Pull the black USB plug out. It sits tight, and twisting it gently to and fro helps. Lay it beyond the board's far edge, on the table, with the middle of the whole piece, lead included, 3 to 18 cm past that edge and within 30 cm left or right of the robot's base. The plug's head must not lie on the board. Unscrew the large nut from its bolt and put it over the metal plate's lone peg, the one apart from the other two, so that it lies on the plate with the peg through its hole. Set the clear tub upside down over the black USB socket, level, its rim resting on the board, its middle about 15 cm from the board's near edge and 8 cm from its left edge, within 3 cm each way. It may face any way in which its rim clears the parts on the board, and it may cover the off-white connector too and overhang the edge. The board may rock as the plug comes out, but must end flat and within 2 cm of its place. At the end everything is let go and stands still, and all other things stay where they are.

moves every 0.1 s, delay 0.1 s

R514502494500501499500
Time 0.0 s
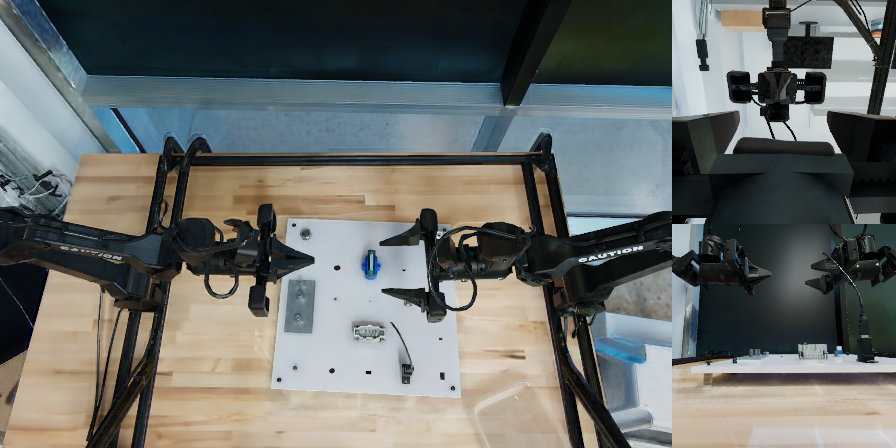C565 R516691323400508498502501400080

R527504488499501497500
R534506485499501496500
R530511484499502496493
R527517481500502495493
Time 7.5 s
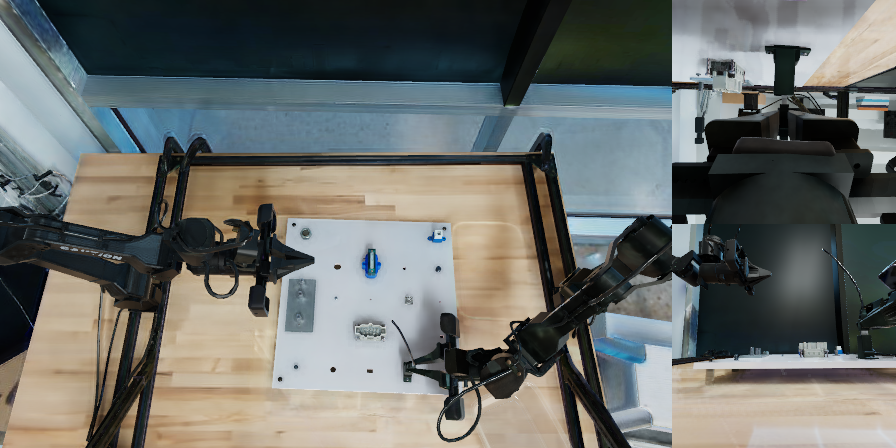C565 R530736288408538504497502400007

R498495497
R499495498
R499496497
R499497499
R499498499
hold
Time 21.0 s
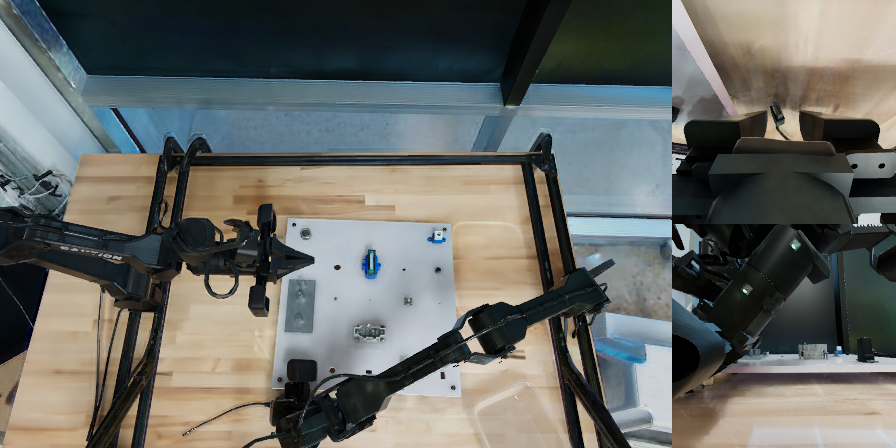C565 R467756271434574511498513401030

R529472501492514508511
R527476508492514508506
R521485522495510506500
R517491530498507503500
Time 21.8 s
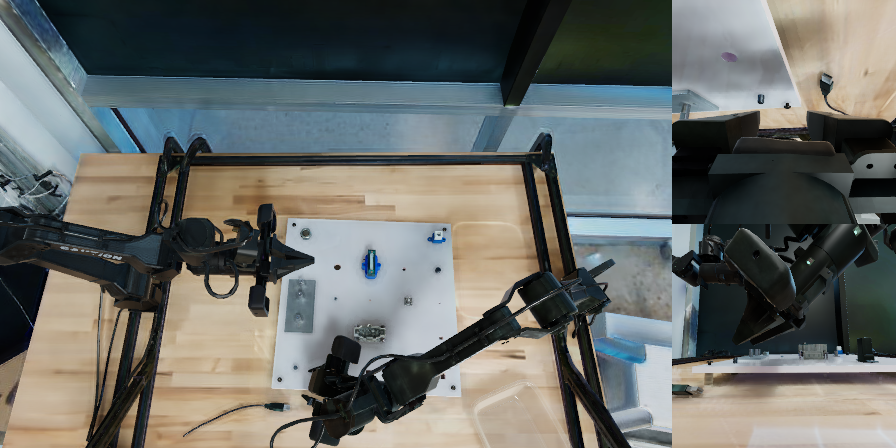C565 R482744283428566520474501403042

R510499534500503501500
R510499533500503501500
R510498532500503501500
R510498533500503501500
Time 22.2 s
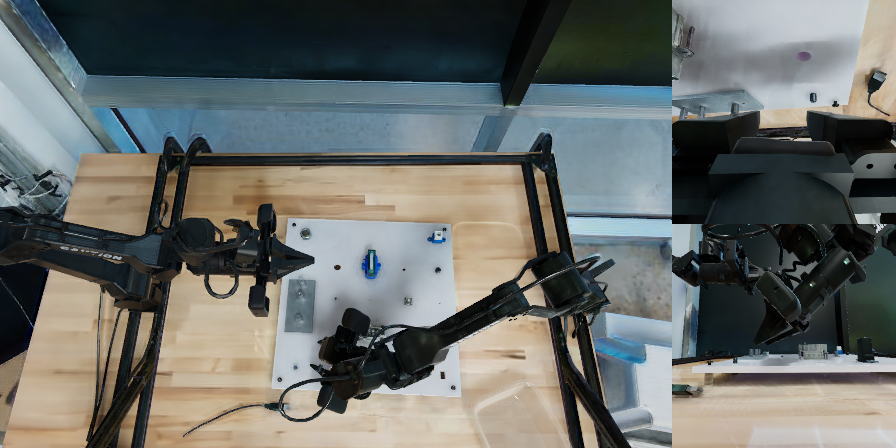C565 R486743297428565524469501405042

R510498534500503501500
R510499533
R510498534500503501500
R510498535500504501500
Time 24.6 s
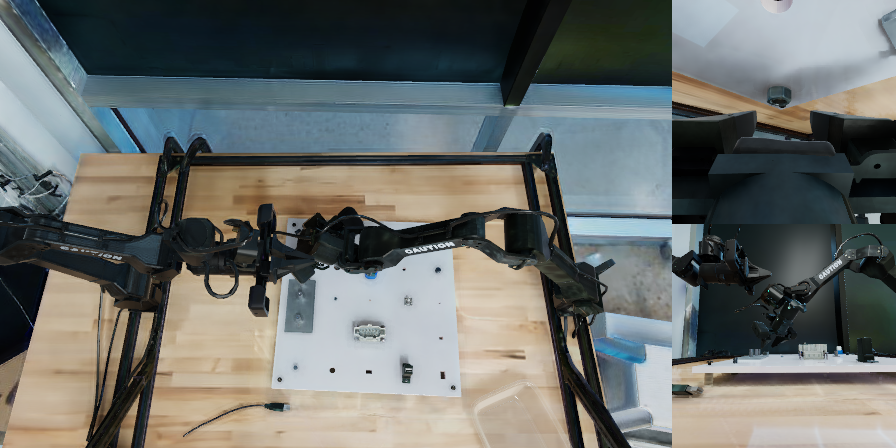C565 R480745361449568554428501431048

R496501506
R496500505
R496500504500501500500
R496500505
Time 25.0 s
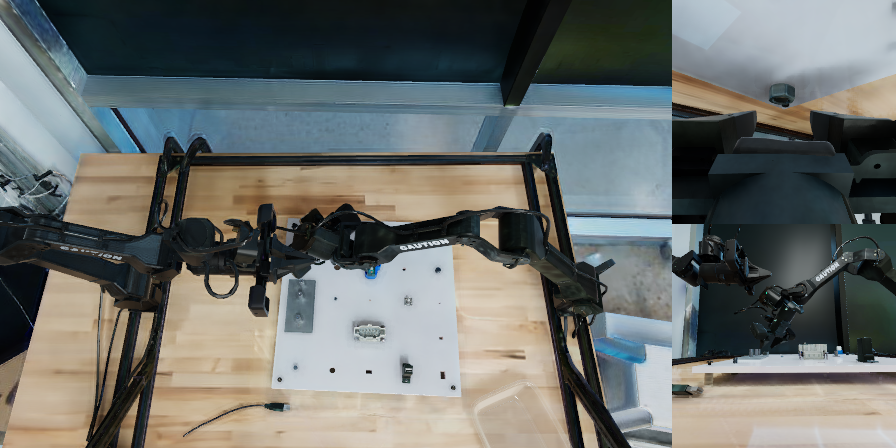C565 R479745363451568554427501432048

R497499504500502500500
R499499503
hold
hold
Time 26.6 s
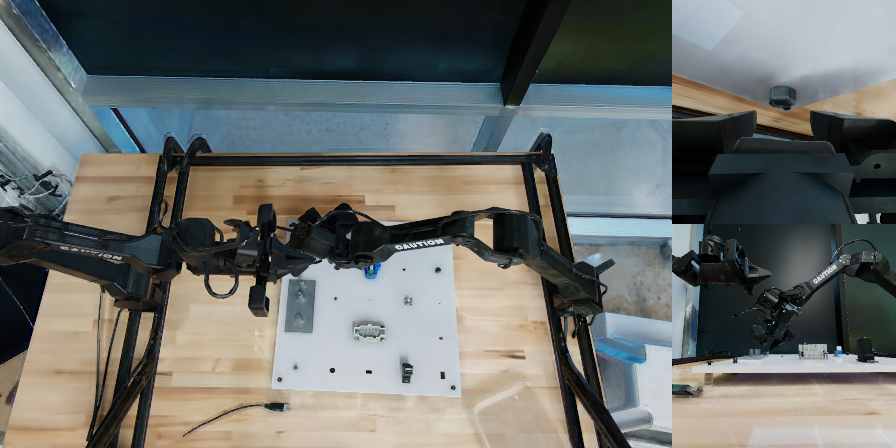C565 R478747365452568555425501433048

R501506500
R501506500
R500504499
R500505500500500500495
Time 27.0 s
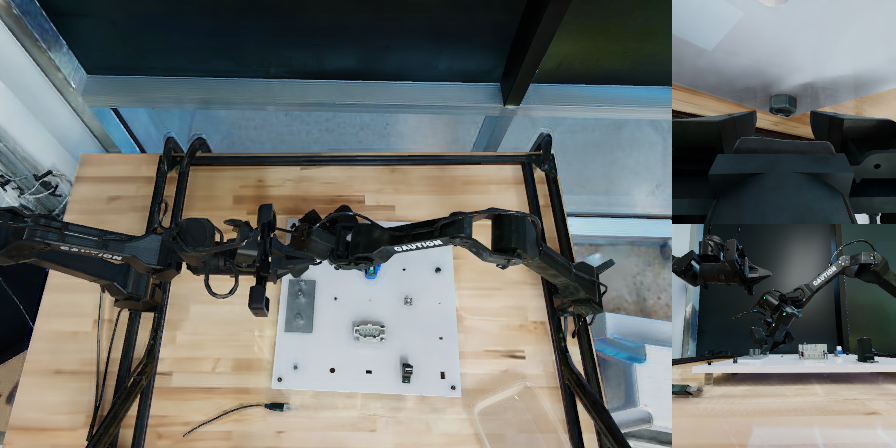C565 R478749365452568555425501433048

R500506500500500500495
R501507500
R501505500
R501505500
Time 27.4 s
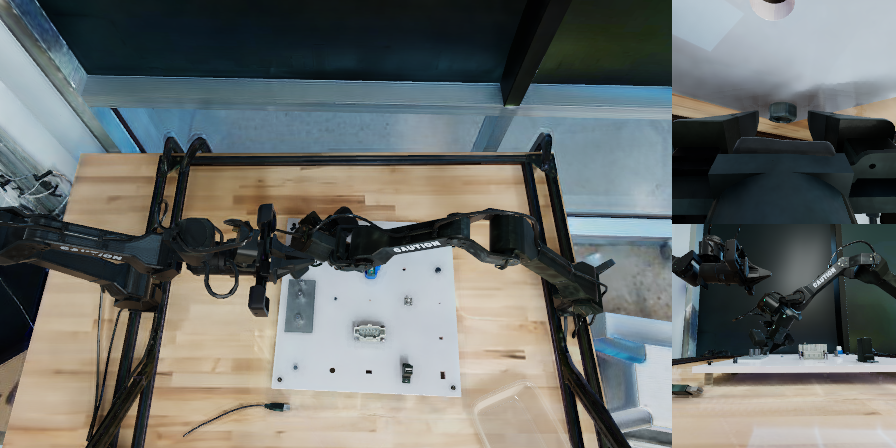C565 R478751365452568555425501433044

R500505500
R500504500
R500504500
R501506500
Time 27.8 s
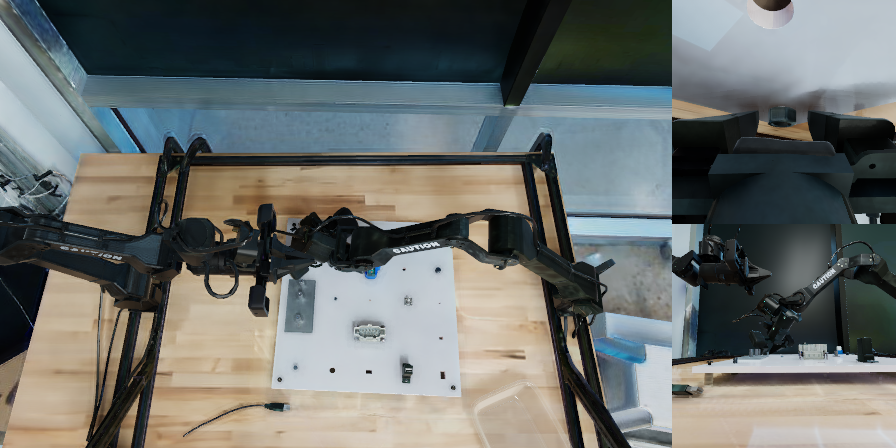C565 R478752365451568555425501433044

R501507501
R500500500
R500500500500500500500
R501503500
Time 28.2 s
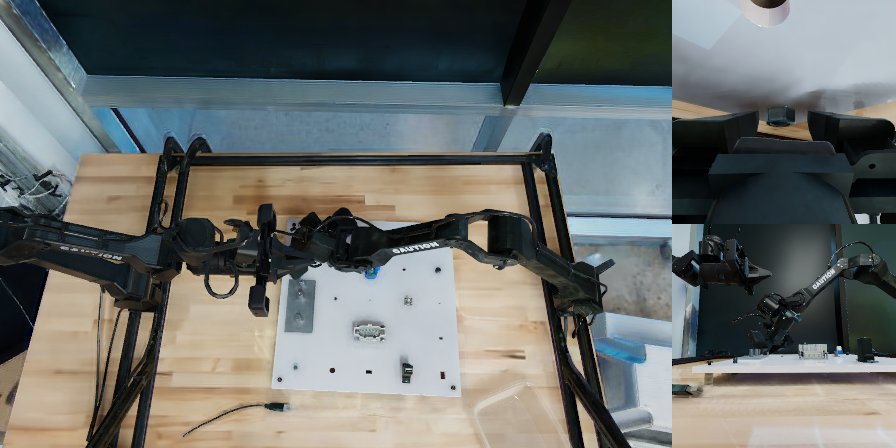C565 R477752365451567555425500433044

R501503500
R502501499499500498491
R503500499499500498491
R503500499500500498460
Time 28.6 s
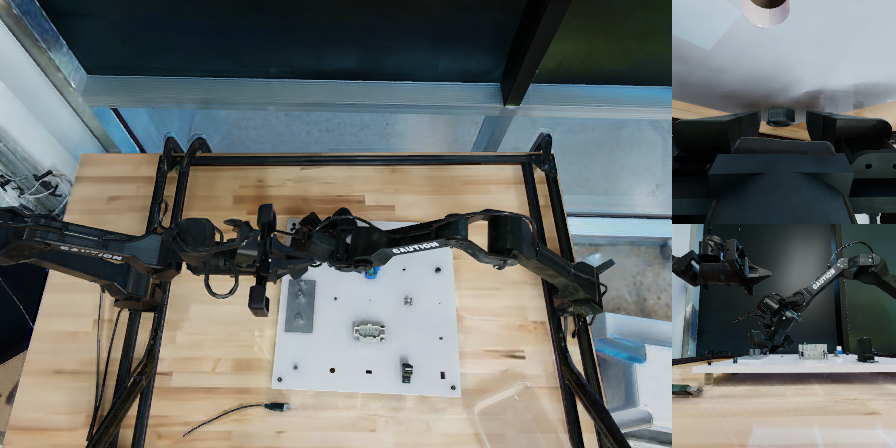C565 R478752365451568555425500433039

R502501500500500499463
R501501500500500499475
R501501500500500500475
R500500499500499500475
R501502499
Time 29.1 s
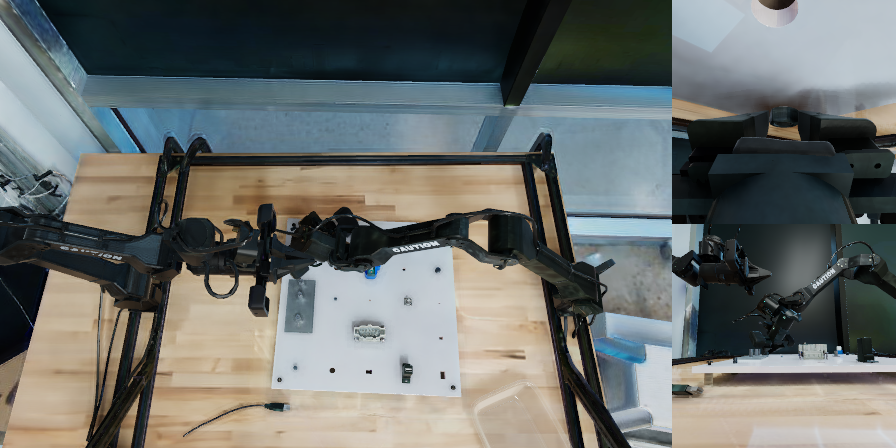C565 R478752365452568555425501434025

hold
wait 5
R500500500500492500490
R500500499500484500490
R499499500500480500490
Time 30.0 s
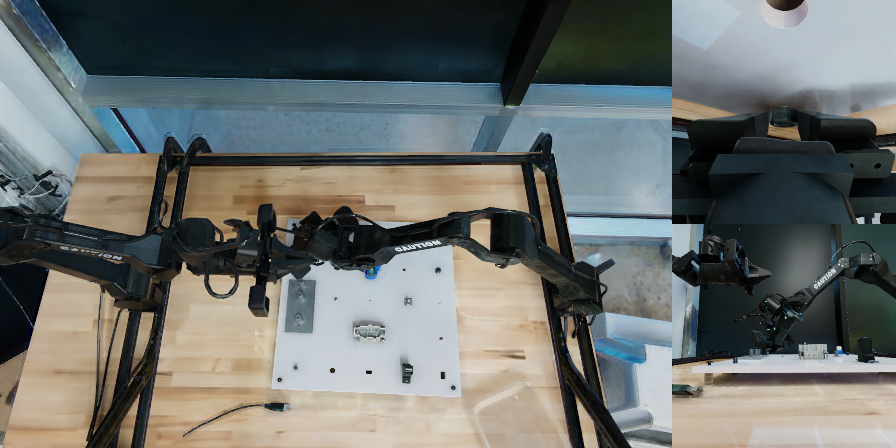C565 R478752365448568552430501429025

R499500499500480500490
R500499500500480500490
R499499500500480500490
R500501500500480500490
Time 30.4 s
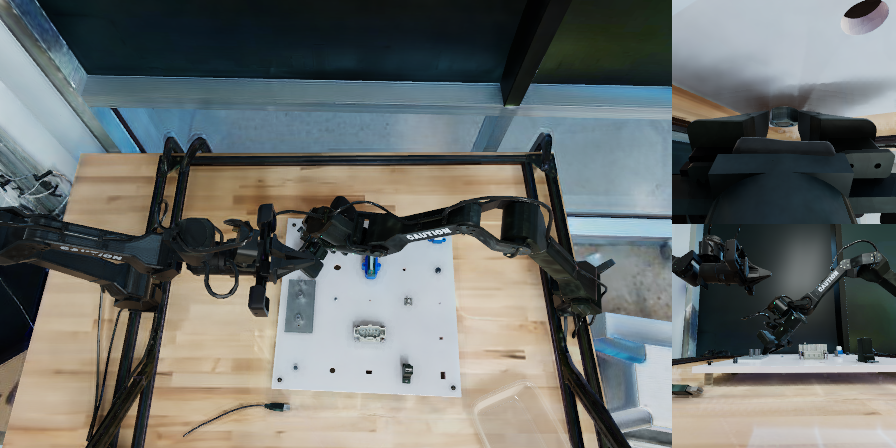C565 R478752365436569535453501412025

R499500500500480500490
R500500500500480500490
R500499500500480500490
R500500500500481500490
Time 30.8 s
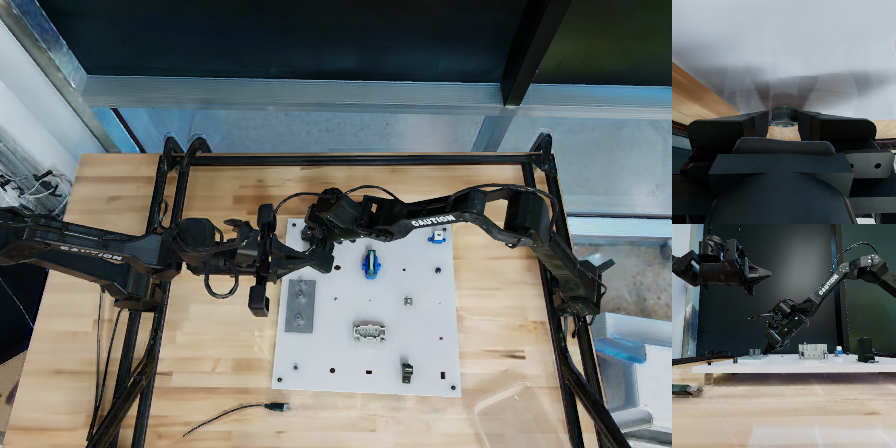C565 R478752364429569515479500402025

R499499500500481500490
R499499500500480500490
R499499500500480500490
R500500500500480500490
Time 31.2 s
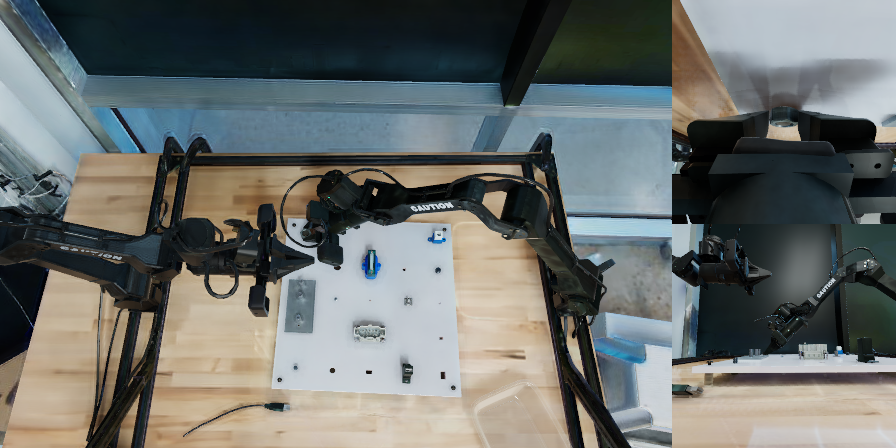C565 R478752364428569495506499400025

R500499500500480501490
R499499500500480501490
R500500500500481500490
R500500499500480500490
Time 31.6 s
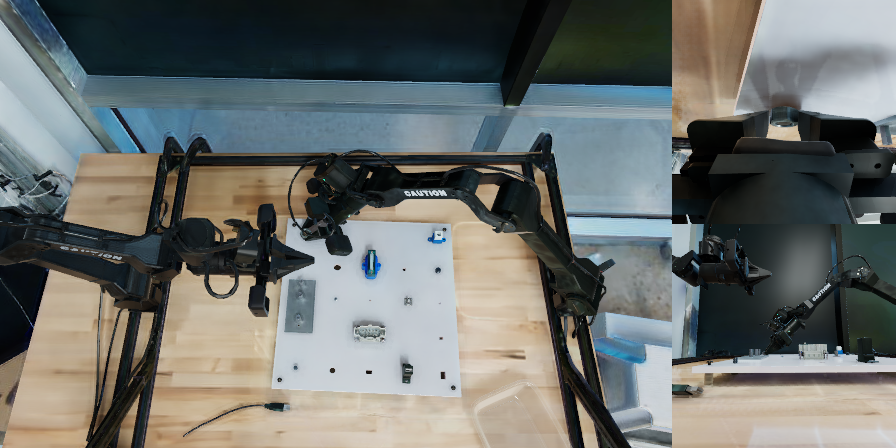C565 R478752364432569475533498406025

R500500499500480500490
R500501499500480500490
R499500499500480500490
R500499500500488500490
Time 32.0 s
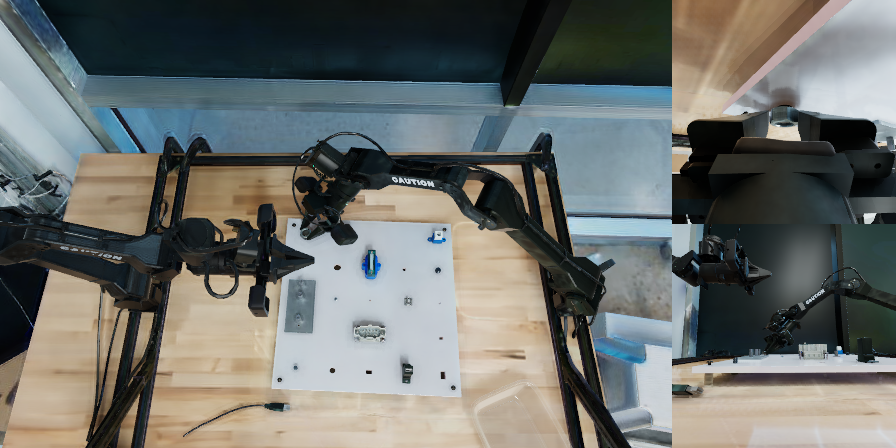C565 R478751363441568456558498419025

R500500500500500500490
R500500500500500500490
hold
hold
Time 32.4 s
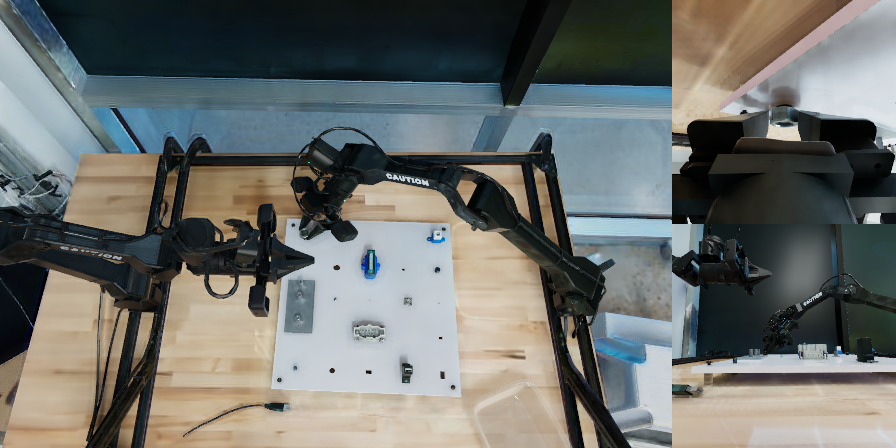C565 R478751363444568453563498423025

hold
hold
R499499501
R499498501
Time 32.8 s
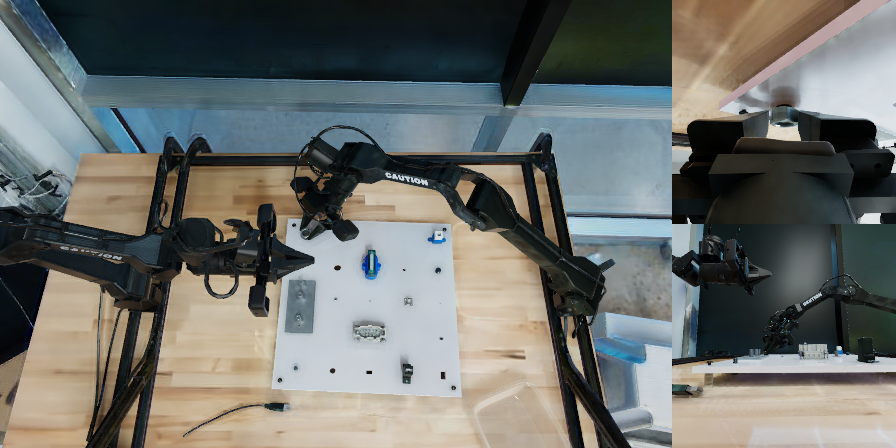C565 R478751363445568452564498423025

R499497500
R499495501
R499493500
R499492501
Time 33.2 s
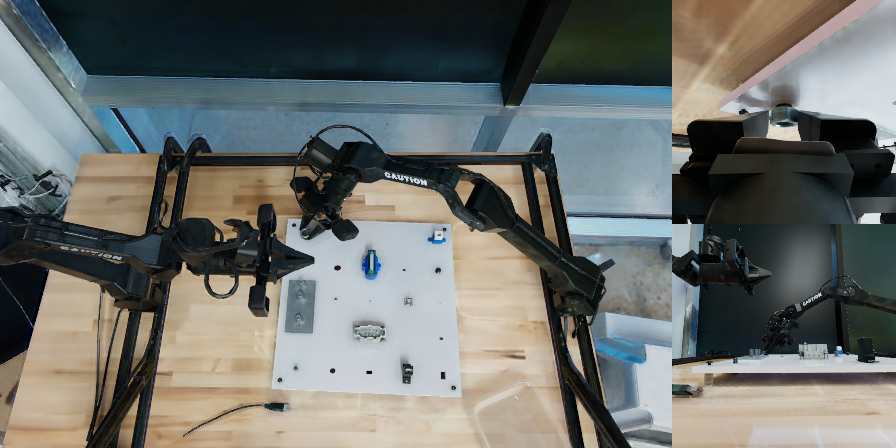C565 R478751363446569452564497424025

R499494501
R499496501
R499497501
R499498501
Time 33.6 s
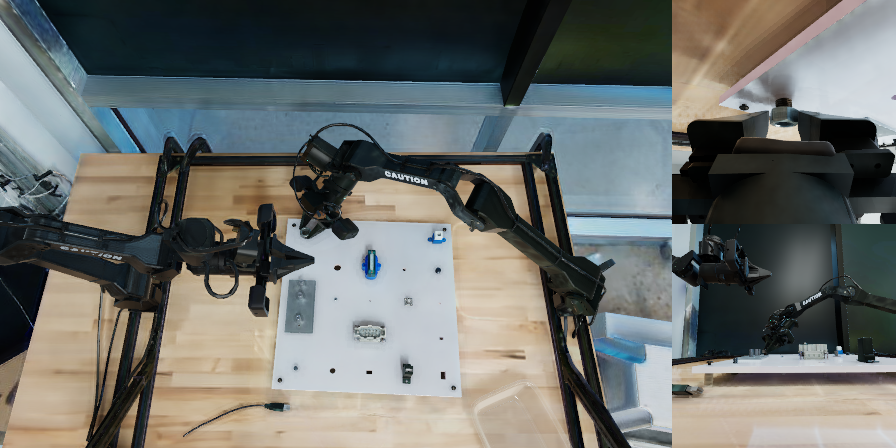C565 R478749363446569452564497423025

R499498501
R499497501
R500498501
R499498501
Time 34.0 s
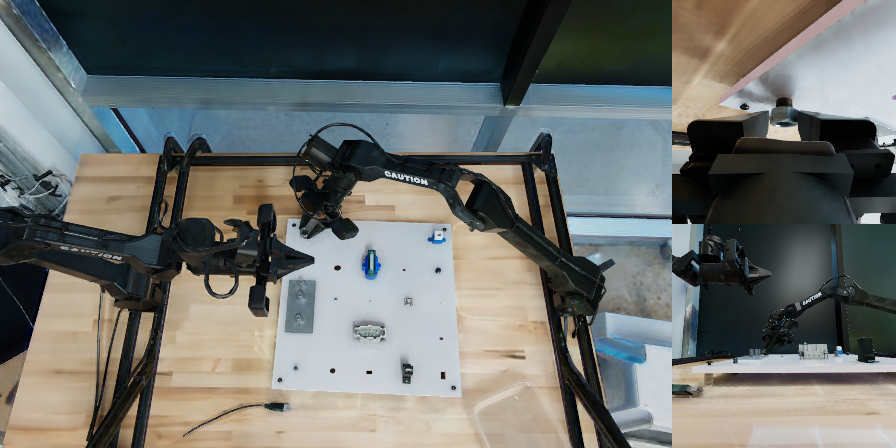C565 R478749363446569452564497423025

hold
hold
hold
hold
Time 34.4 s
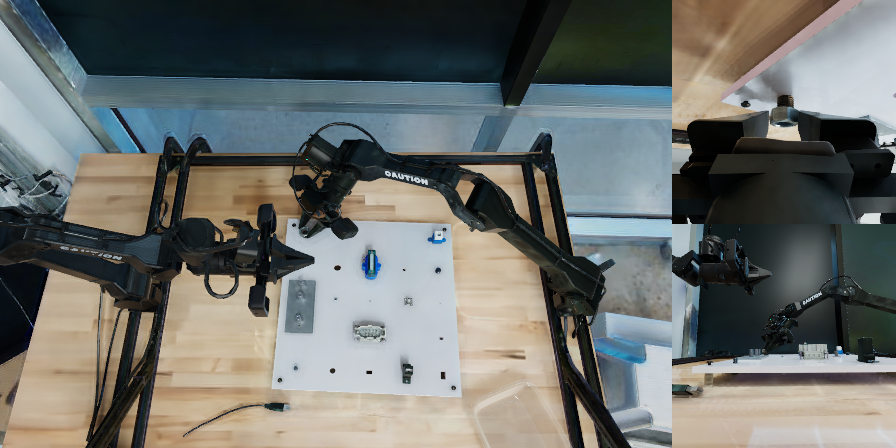C565 R478749363445569452564498423025

R501490500500507500490
R500478499500514500490
R504482484500518500490
R508490471500518500490
R507499477500511500490
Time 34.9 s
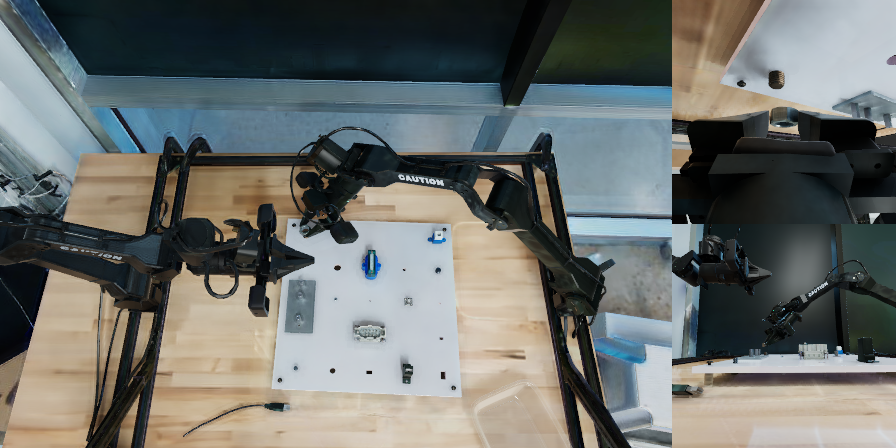C565 R479743360437569463549498413025

R507499477500510500490
R508498473501512501490
R507501471500512500490
R504500470500511500490
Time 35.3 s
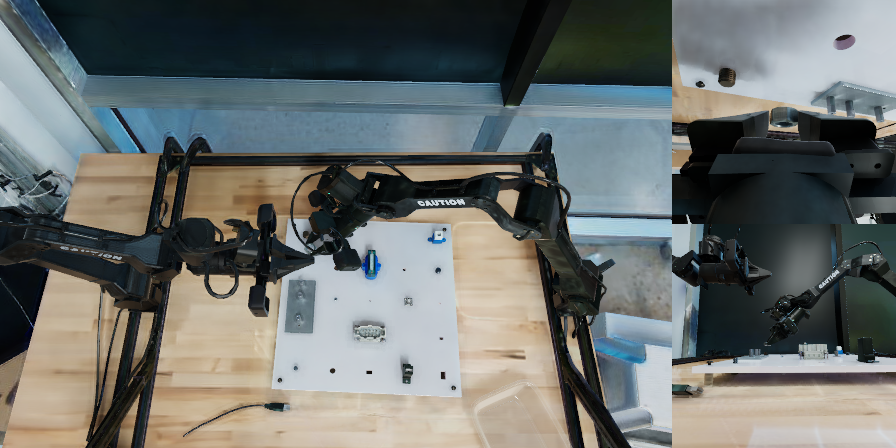C565 R482742349432569474534499406025

R503500468500512500490
R501499470500511500490
R499499470500510500490
R498500468500511500490
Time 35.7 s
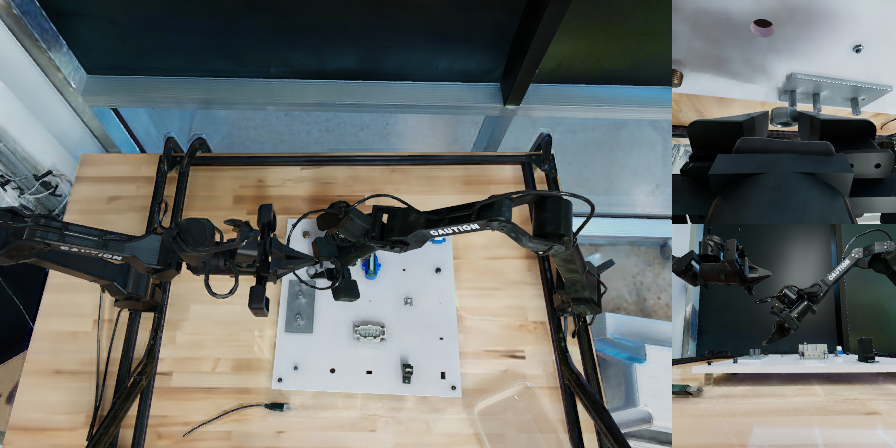C565 R483742337429569485520499402025

R498500469500510500490
R496499471500510500490
R494500475500509500490
R494500477500508500490
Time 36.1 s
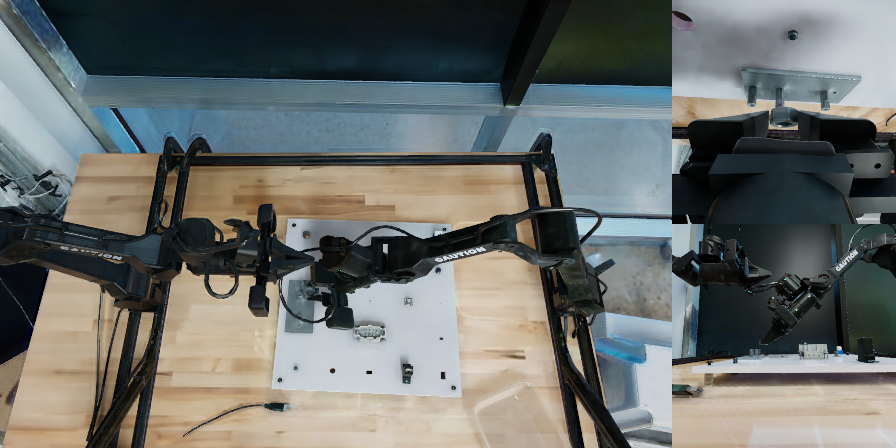C565 R481742325428569495507500400025

R496500483500506500490
R494500488500503500490
R493502490
R493502493
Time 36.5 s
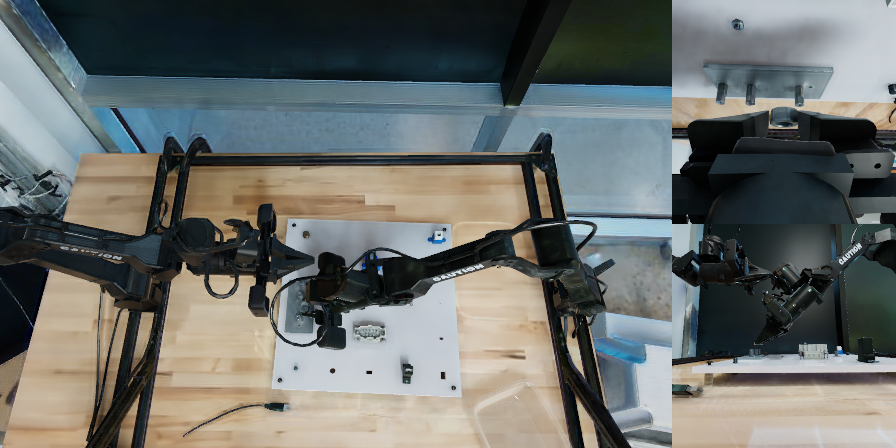C565 R479742318428569500500500400025

R494501494
R495501494
R496501496
R497501496
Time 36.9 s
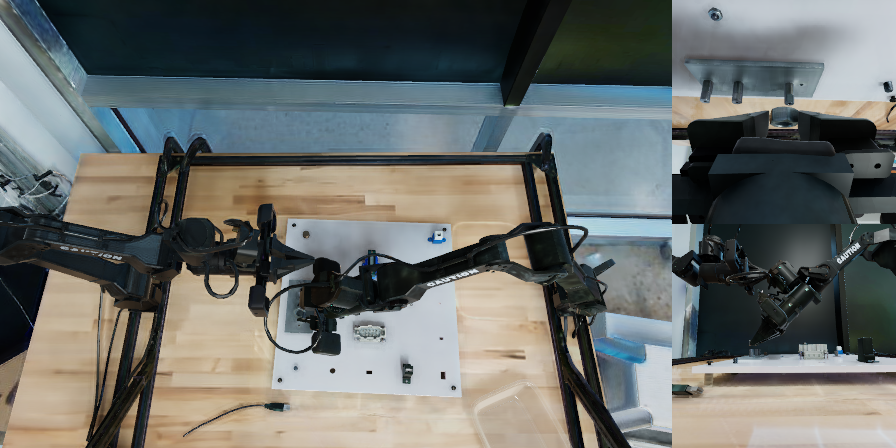C565 R477743315428569500500500400025

R496501495
R496500495
R498500498
hold
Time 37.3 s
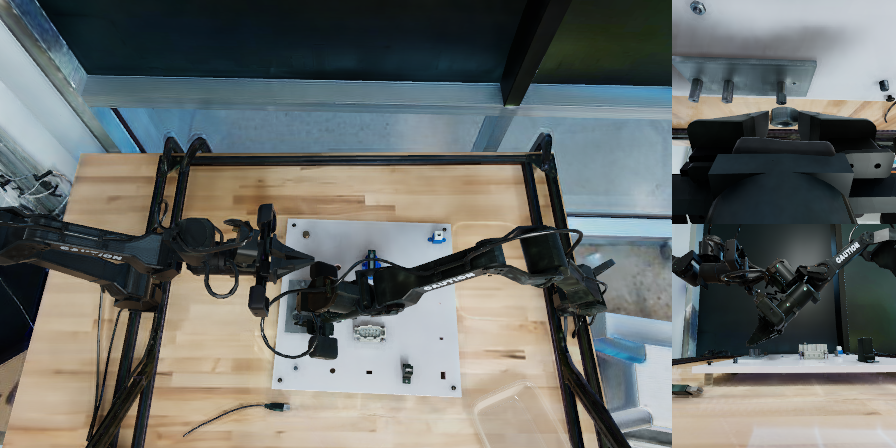C565 R475743314428569500500500400025

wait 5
R500501500
R500504500
R500507500
R500504500
R500504500
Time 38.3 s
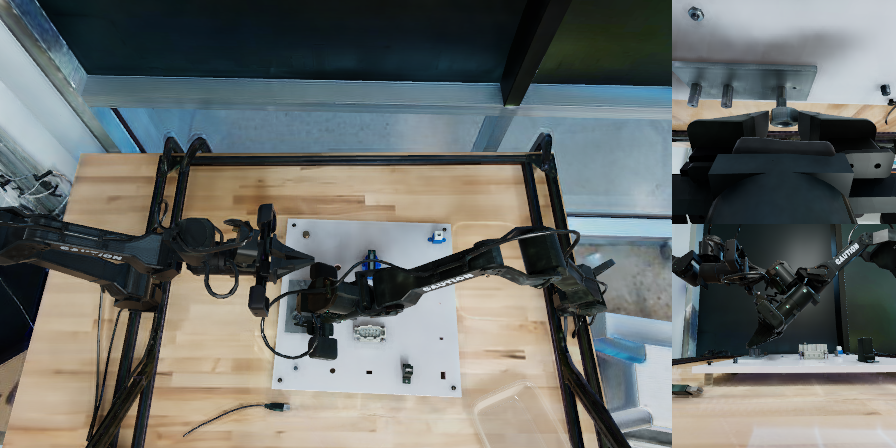C565 R475745314428570500500500400025

R500505500
R500506501
R500506501
R500507501
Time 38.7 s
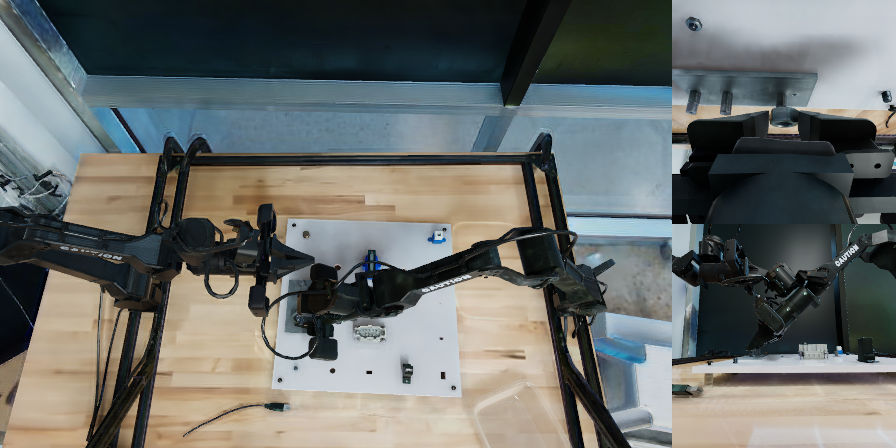C565 R475746314428569500500500400025

R500506500
R500506500
R500506500
R500505500
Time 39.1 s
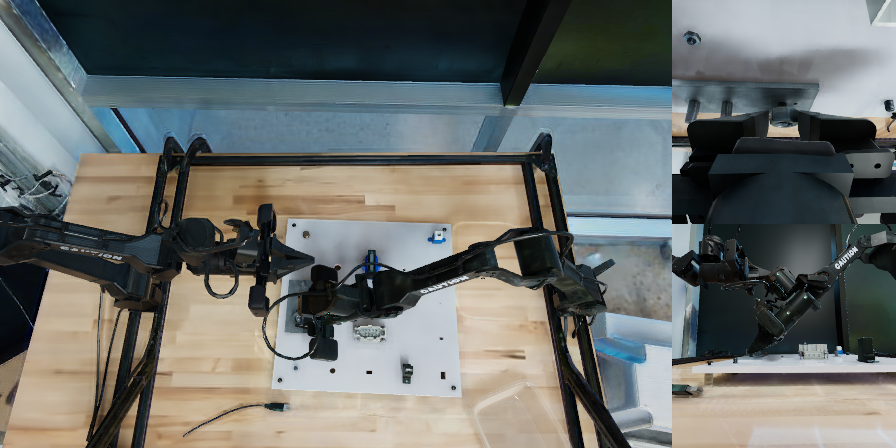C565 R475749314428569500500500400025

R500505500
R500504500
R501506500
R500506500
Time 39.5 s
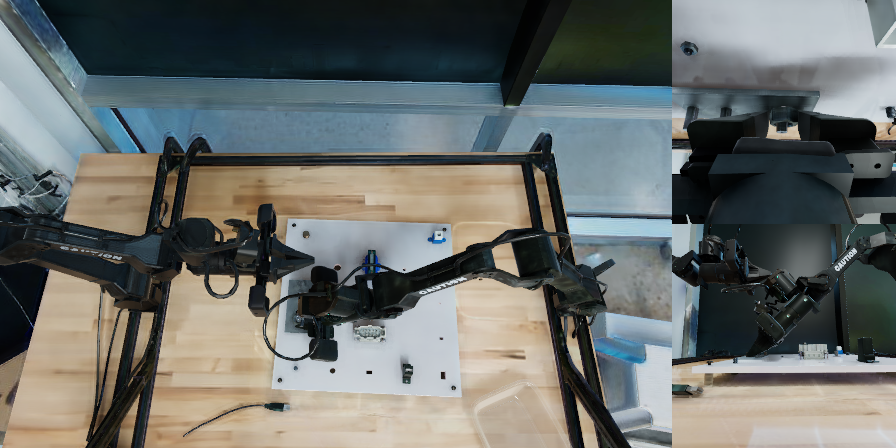C565 R475750314428569500500500400025

R500500500
R500500500
hold
hold
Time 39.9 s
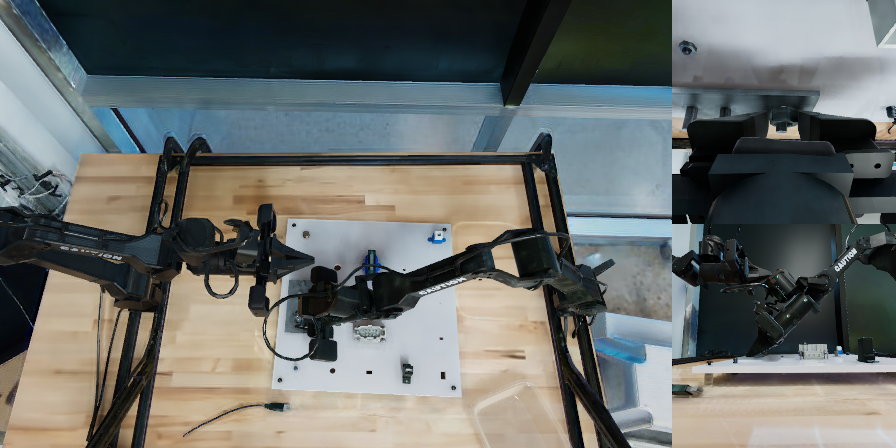C565 R475750314428569500500500400025

hold
R500501500500500500514
R500498500500500500509
R503493500500500500515
R505486500500500500507
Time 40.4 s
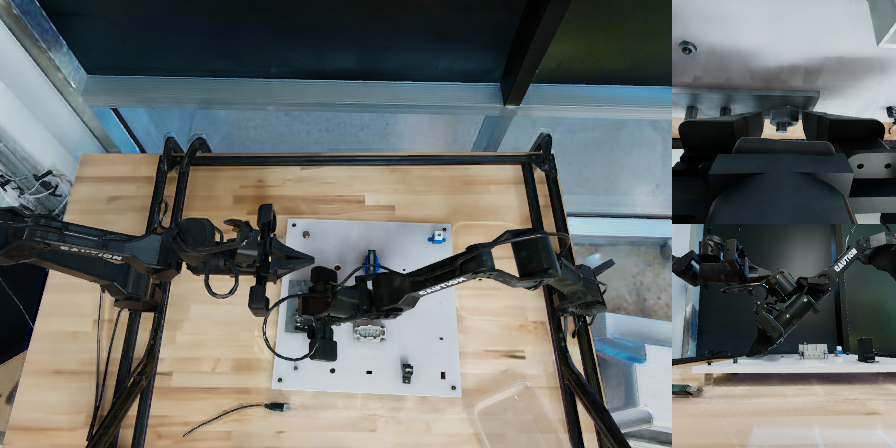C565 R475750314428569500500500400035

R513473500500500500507
R521464500
R528477492500500497496
R530492484500500494500
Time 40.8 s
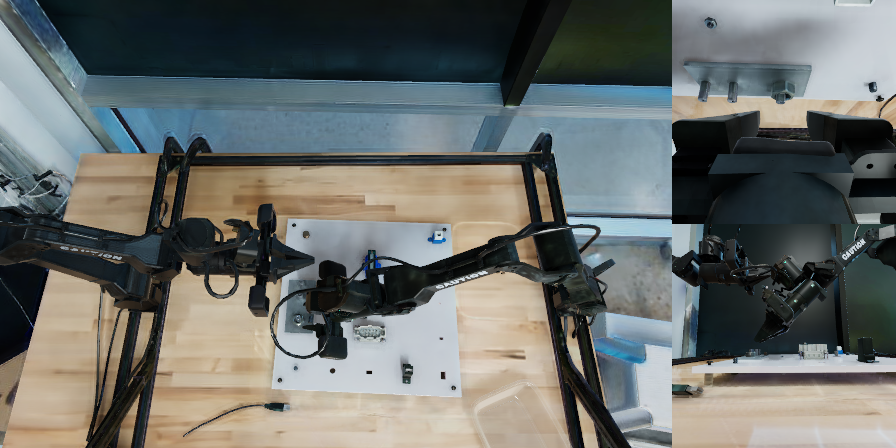C565 R481740313428570500500500400042

R530501481499500492500
R531500483499501492494
R532499484499501492495
R531499485499501493500
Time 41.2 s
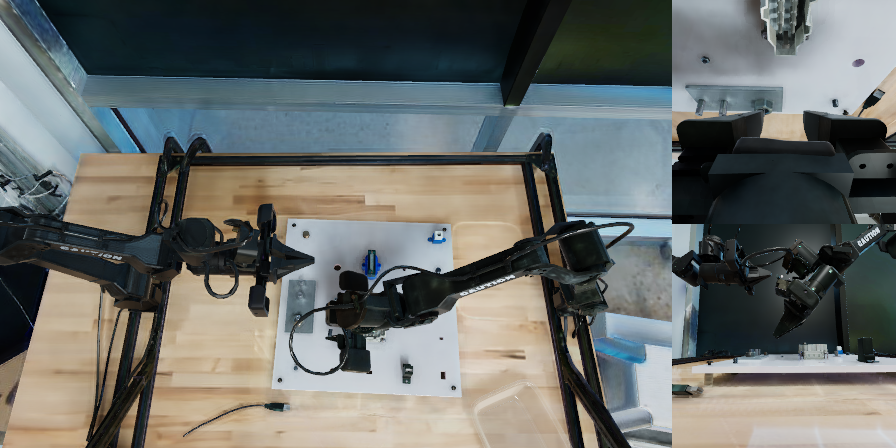C565 R494739306436577499500499400035

R532499487499502493494
R534499487499502492494
R533498488498502493500
R534498488497502493493
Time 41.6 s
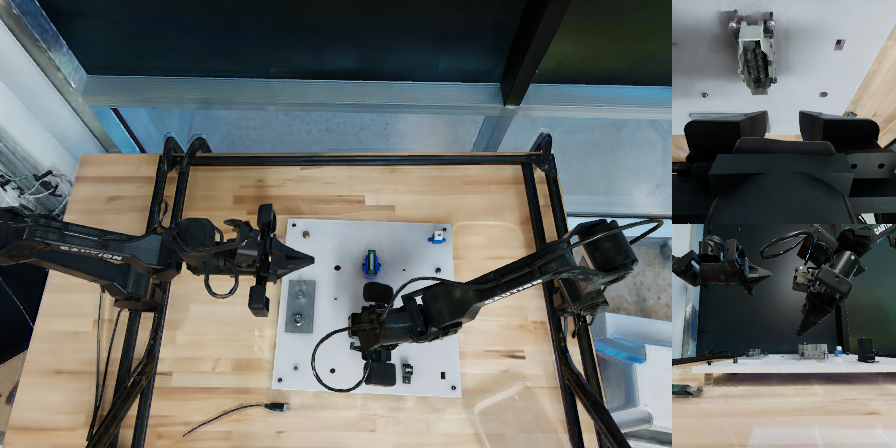C565 R507739300444583499498498400028

R534498488497502493494
R533498489498502493500
R533499489498502492494
R535499488497502492494
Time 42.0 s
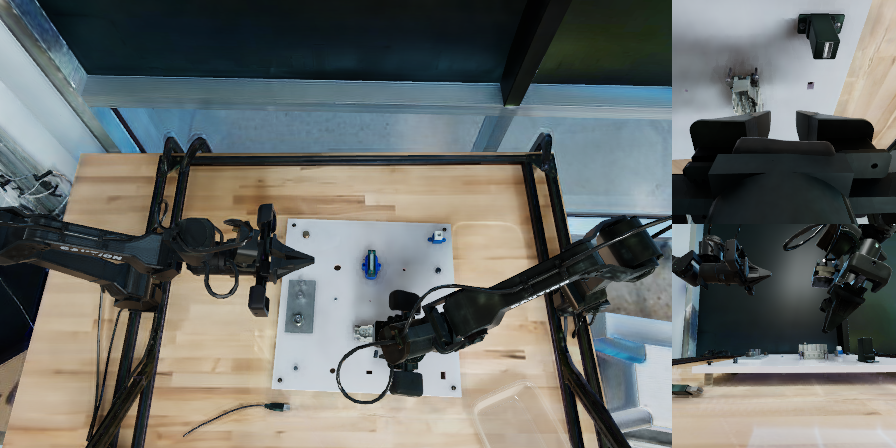C565 R520738295453588498494495400021

R534500489497502493500
R533500489497502493493
R534500488497502492493
R533500488497502493500
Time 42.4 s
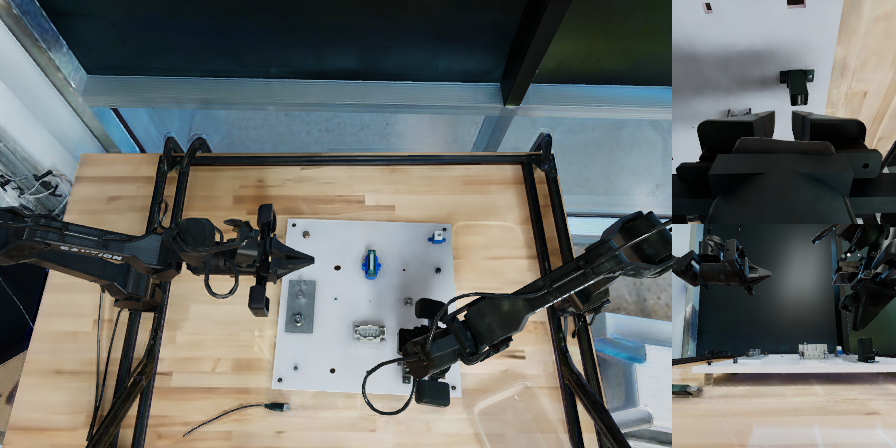C565 R534738291463593496491492401013

R534501488497502493500
R535501488497502492500
R534501489497501492500
R534501489498501492489
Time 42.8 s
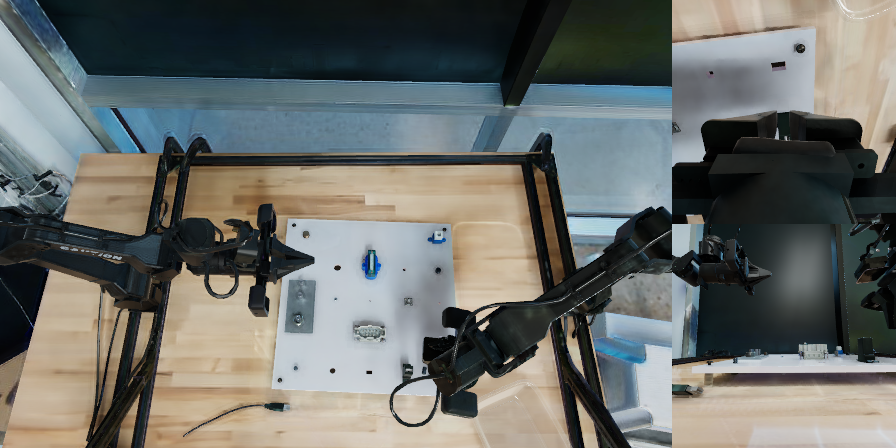C565 R547738286472596493487489401011

R534501489498501493489
R533501489498501493500
R534502490497501492500
R535500489497501492500
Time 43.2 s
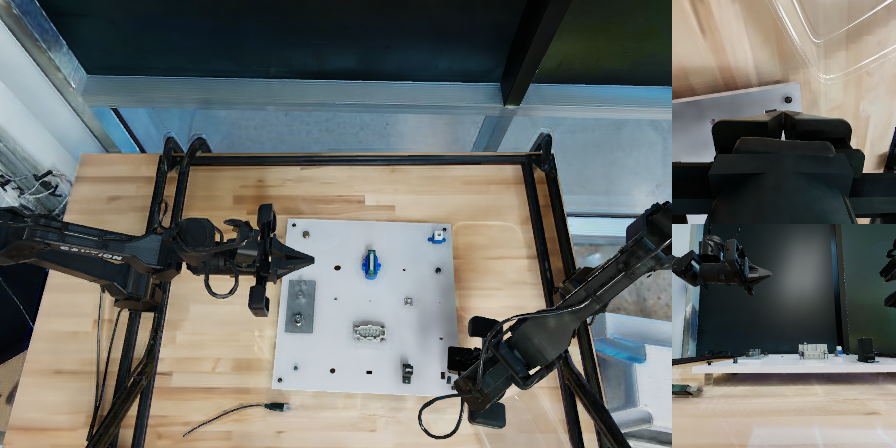C565 R561738282482598491485488402000

R534501489498501492500
R534501490498501493500
R535501490498502492500
R535500491498502492500
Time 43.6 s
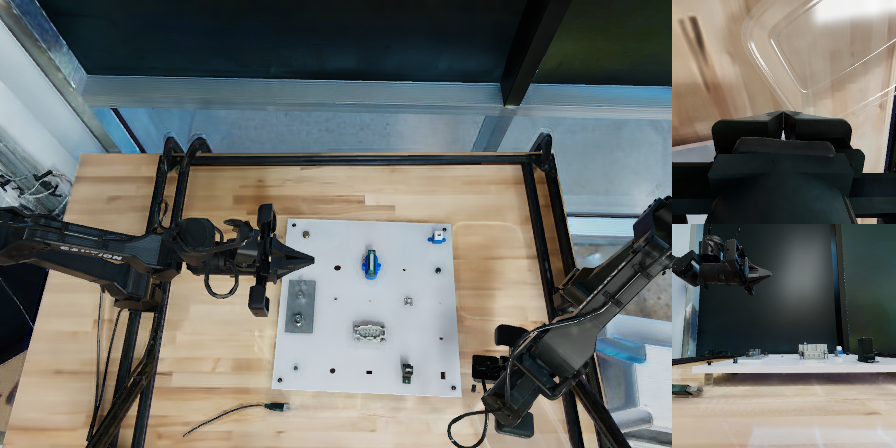C565 R575739277492599488482487403000

R520514496499501496500
R507529501
R501534507
R500531509
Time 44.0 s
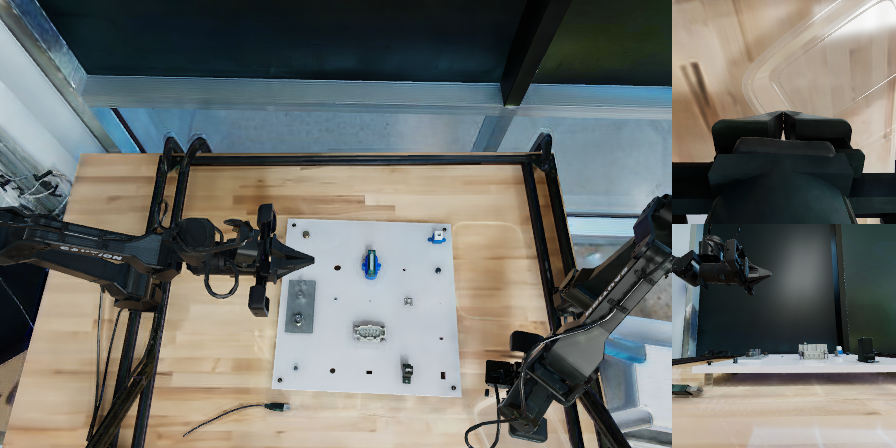C565 R582746276497599487480486403000

R500520521
R501511531
R501503536
R502501536
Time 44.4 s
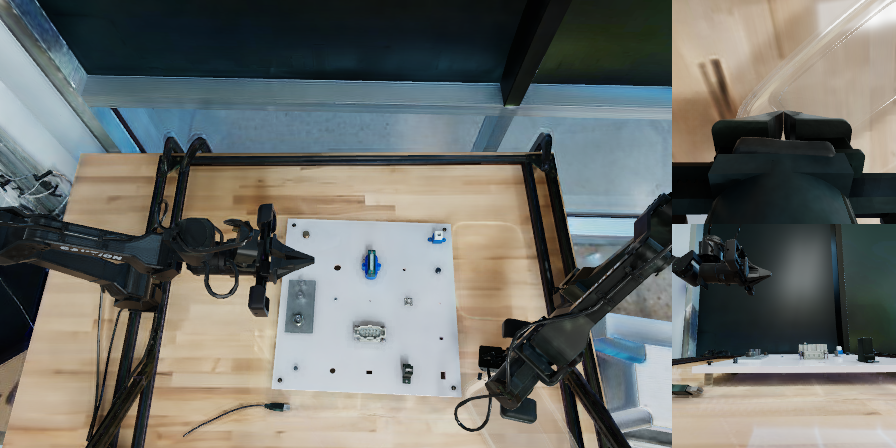C565 R582753286497599487479487403000

R500499525
R502500525
R501499531
R502500526
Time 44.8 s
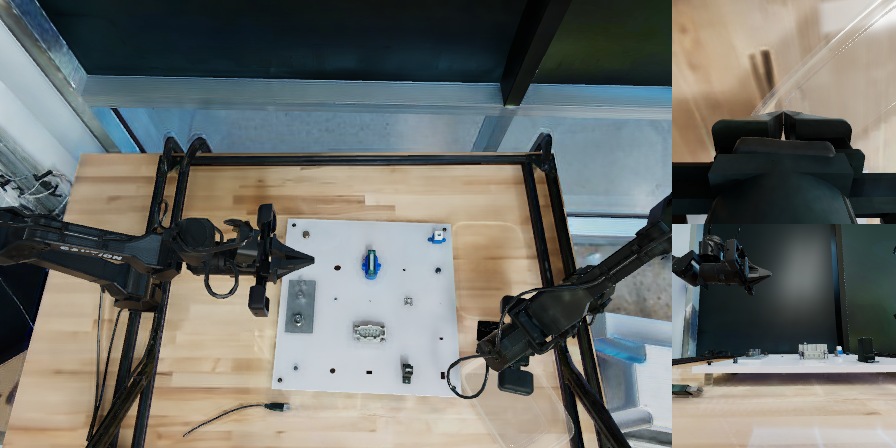C565 R583753297497599487479486403000

R501500525
R501500530
R501500526
R501500526
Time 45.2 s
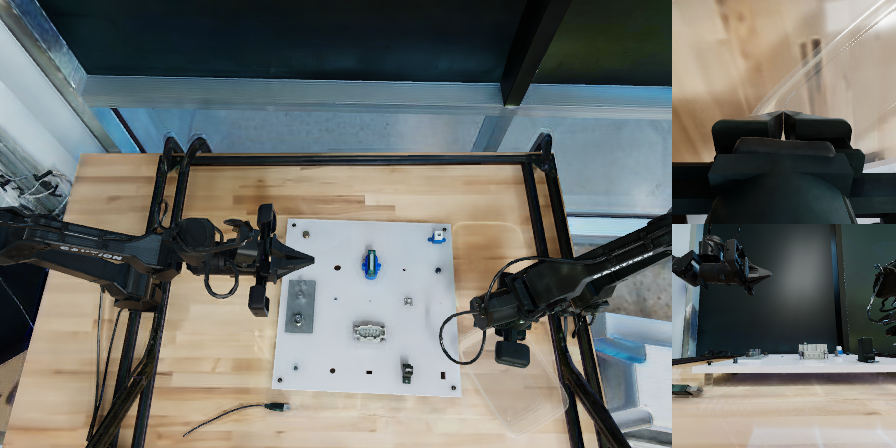C565 R583753309497599487480486403000

R501500531
R501500525
R500485508494499501500
R499470497489500502500
